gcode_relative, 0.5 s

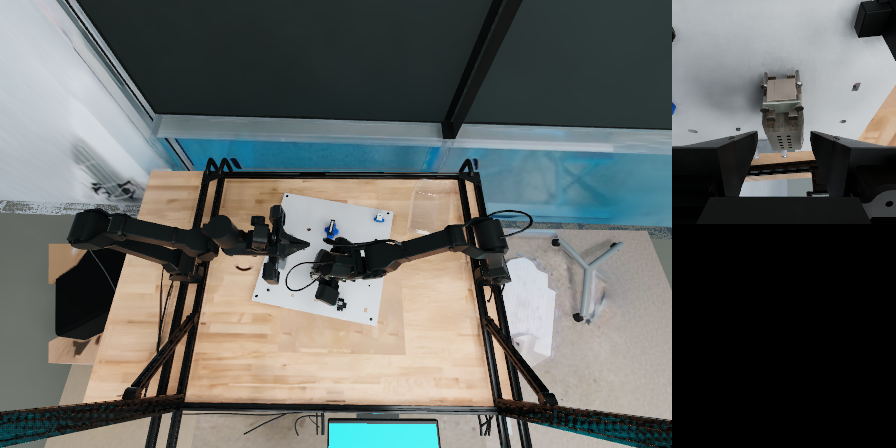R 509 16 85, 59 -17 -79, 29 96 1, 47. Camera 455 297 1025, 2 -42 -91, -100 -2 -1

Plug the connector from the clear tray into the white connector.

G91 G1 X-20.3 Y3.6 Z46.0 A0.0 B0.2 C0.1 S79.8
